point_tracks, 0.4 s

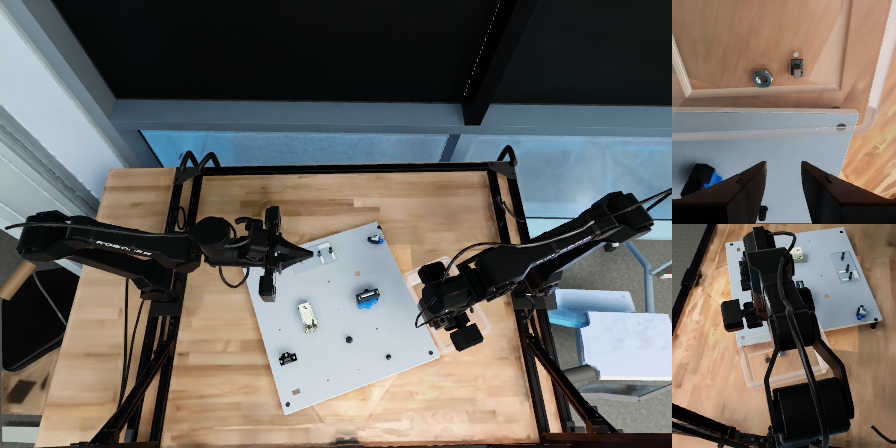R 221 205 940, -27 52 81, 37 84 -41, 25. Camera 1047, 0 -44 -90
0: (462.0, 295.4, 0.843)
1: (430.1, 306.4, 0.950)
2: (439.3, 324.9, 0.931)

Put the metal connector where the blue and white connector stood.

0: (472.2, 295.8, 0.870)
1: (437.8, 307.5, 0.974)
2: (447.3, 325.4, 0.956)
